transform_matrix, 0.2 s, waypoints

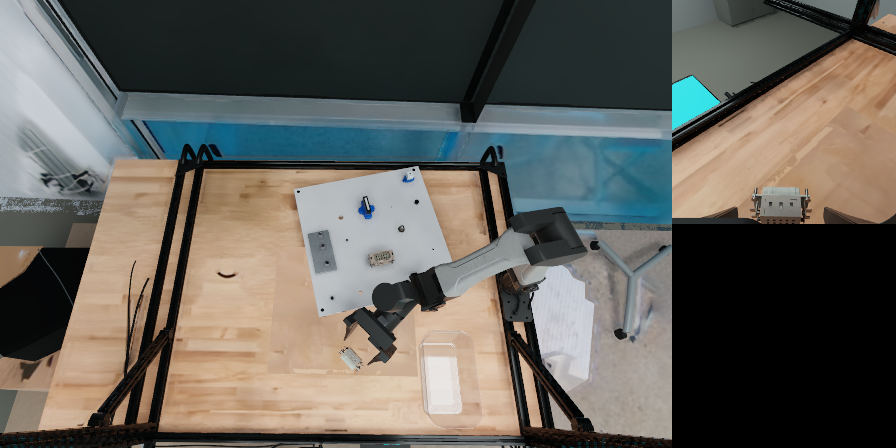R 411 181 69, 61 61 -50, 72 -70 2, 74. Camera 464 311 1047, 1 -42 -91, -100 -2 0
matrix: 0.339 0.716 0.610 0.411 0.368 -0.698 0.614 0.181 0.866 0.016 -0.500 0.069; gripper: 0.074

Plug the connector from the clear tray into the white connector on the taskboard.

matrix: 0.386 0.712 0.586 0.402 0.385 -0.702 0.599 0.177 0.838 -0.005 -0.546 0.063
